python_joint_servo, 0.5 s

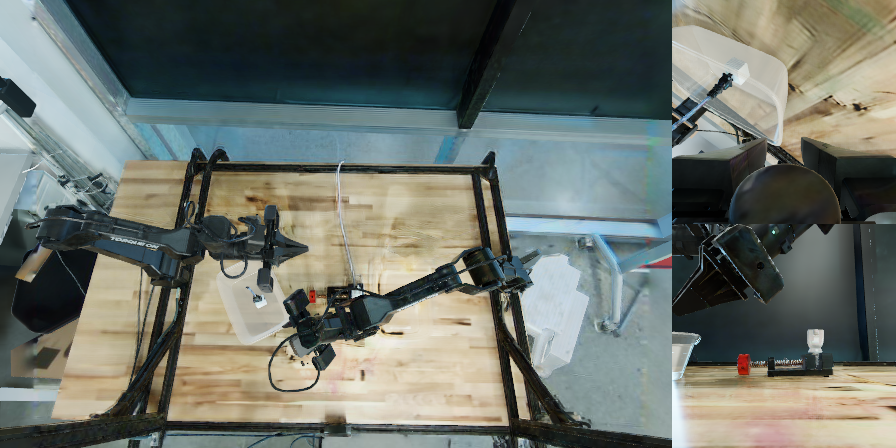R joints 19 130 100 -14 15 -28, 580 155 93, 74 -1 -67, -43 75 -49, 30. Camera 470 289 1036, 0 -41 -91, -100 -2 1
arm.servo_j([0.338, 2.266, 1.746, -0.249, 0.265, -0.487])
arm.gripper.move(0.030)

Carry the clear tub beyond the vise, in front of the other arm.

arm.servo_j([0.341, 2.248, 1.730, -0.253, 0.267, -0.485])
